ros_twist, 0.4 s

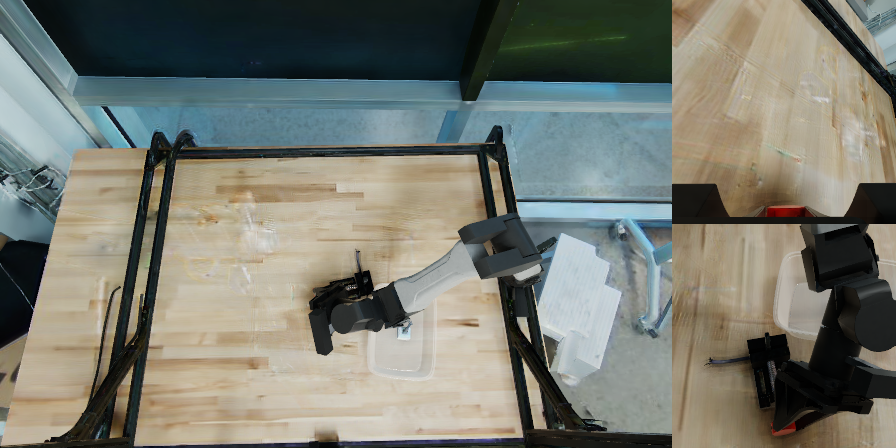R 479 49 27, 78 -28 -55, 17 -76 63, 31. Camera 446 319 1074, -1 -40 -92, -100 1 0

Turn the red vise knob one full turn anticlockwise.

twist: {linear: {x: -0.001, y: 0.000, z: 0.005}, angular: {x: 0.58, y: 0.15, z: 0.03}}
gripper: {position: 0.018}
